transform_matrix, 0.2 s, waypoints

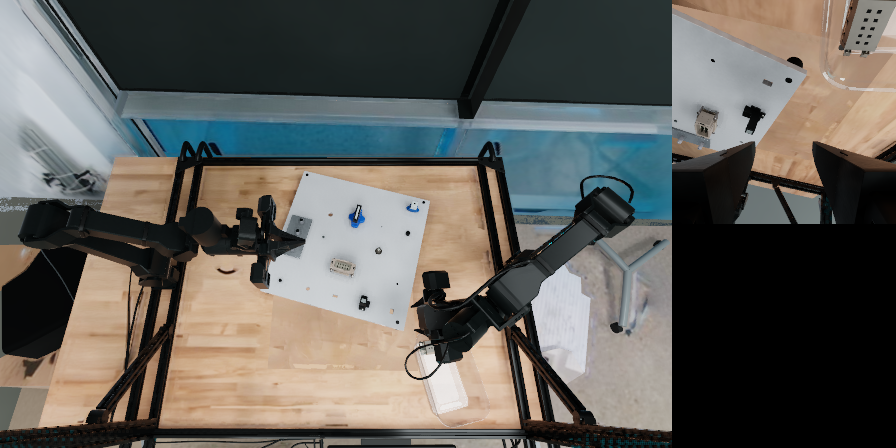R 282 132 139, 58 -8 -81, -12 98 -18, 46. Camera 463 309 1023, 1 -42 -91, -100 -1 0
matrix: -0.808 -0.121 0.577 0.282 -0.202 0.976 -0.079 0.132 -0.554 -0.181 -0.813 0.139; gripper: 0.046

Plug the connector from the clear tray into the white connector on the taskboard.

matrix: -0.853 -0.152 0.499 0.274 -0.229 0.968 -0.098 0.140 -0.468 -0.198 -0.861 0.130
